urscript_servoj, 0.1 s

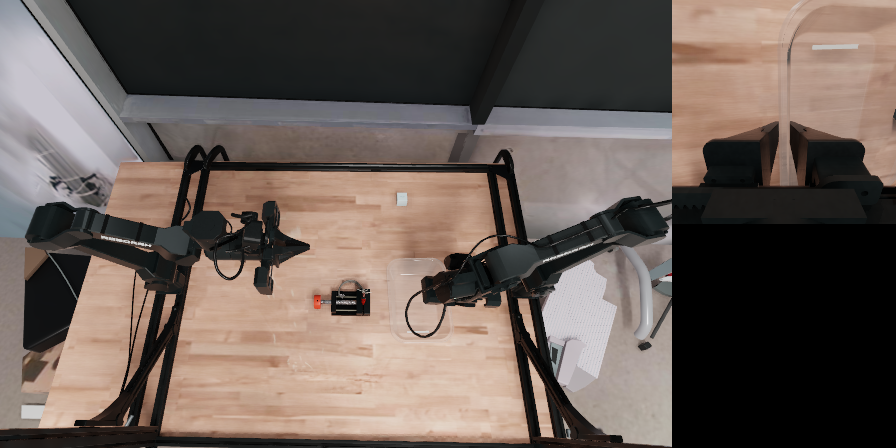R joints 16 68 35 -44 3 103, 207 51 59, 24 1 -97, 97 3 24, 8. Camera 461 326 1042, 2 -44 -90, -100 -3 -1
servoj([0.2722, 1.1855, 0.6034, -0.7593, 0.0447, 1.8046])
rq_move(228)

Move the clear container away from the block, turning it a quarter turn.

servoj([0.2948, 1.1912, 0.6408, -0.7782, 0.0046, 1.6246])
rq_move(255)
